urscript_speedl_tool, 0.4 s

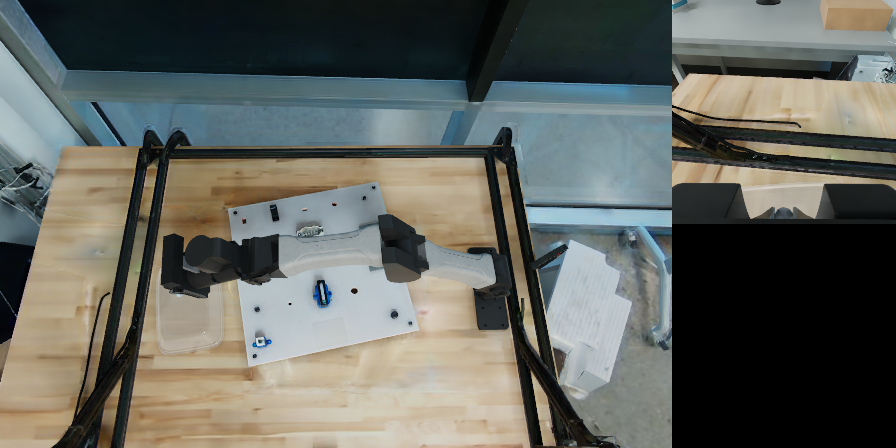R -318 949 274, -90 43 -8, -9 0 100, 13. Camera 1074, 1 91 41, 100 -2 0

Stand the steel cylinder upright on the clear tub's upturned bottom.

speedl(in_tool([0.000, 0.002, 0.003, 0.00, 0.01, 0.00]), a=5)
rq_move(255)
